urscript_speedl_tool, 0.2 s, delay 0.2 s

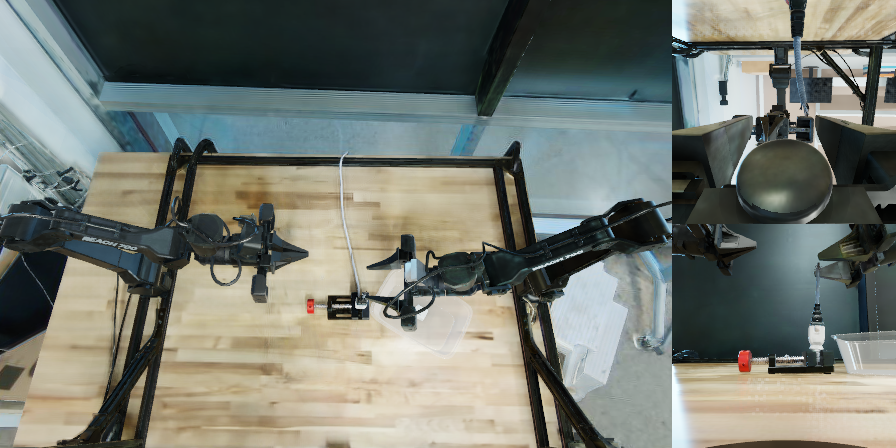R 74 835 252, -97 25 7, -7 0 -100, 59. Camera 1025, 0 91 42, 100 0 0

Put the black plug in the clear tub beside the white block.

speedl(in_tool([0.104, 0.005, 0.042, 0.07, 0.13, 0.02]), a=5)
rq_move(119)
